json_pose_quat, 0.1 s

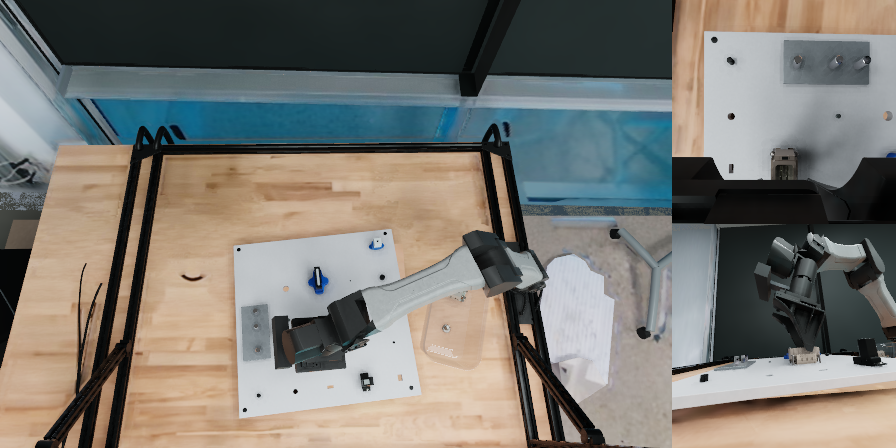R 445 158 68, 33 3 -95, 12 -99 1, 52. Camera 446 308 1057, -2 -40 -92, -100 1 1
{"arm": {"position": [0.445, 0.158, 0.068], "rotation": [0.003, -0.984, -0.060, -0.165], "gripper": 0.052}}

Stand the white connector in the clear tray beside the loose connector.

{"arm": {"position": [0.448, 0.159, 0.058], "rotation": [0.005, -0.983, -0.060, -0.172]}}
